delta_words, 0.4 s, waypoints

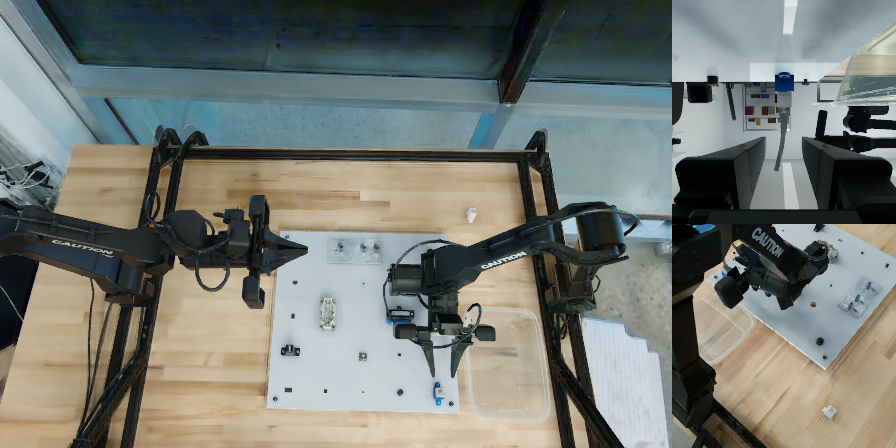R 205 956 127, -2 31 -95, 100 -1 -3, 32. Camera 1052, 0 91 41, 100 0 0

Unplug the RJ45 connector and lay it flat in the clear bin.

R left 1 down 10 near 29 tipaway 0 open 1
